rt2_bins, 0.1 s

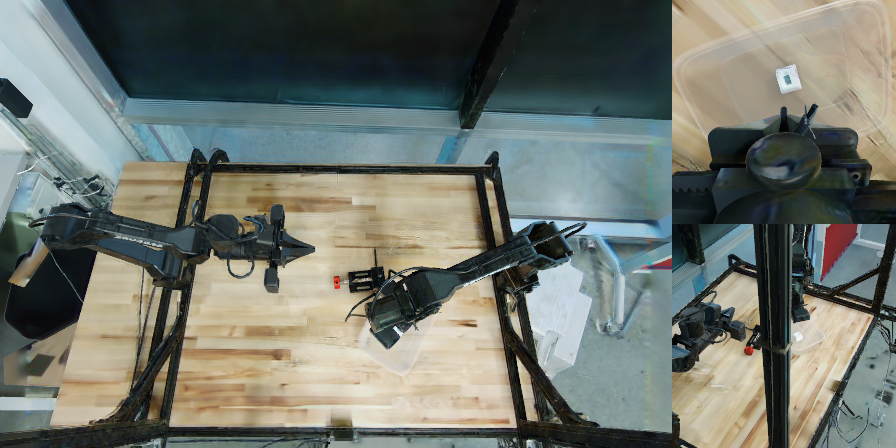R 322 117 106, 2 0 -100, 72 69 1, 6. Camera 491 300 1041, -1 -42 -91, -100 -1 1

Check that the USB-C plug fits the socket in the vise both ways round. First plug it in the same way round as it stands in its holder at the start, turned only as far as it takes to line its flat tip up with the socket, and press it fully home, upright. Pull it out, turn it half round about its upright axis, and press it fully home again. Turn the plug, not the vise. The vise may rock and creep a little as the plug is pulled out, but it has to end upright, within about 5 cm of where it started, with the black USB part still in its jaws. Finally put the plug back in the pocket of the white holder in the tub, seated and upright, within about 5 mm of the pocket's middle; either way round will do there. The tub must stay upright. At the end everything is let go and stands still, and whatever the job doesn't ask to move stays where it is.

0 127 131 124 129 128 142 255
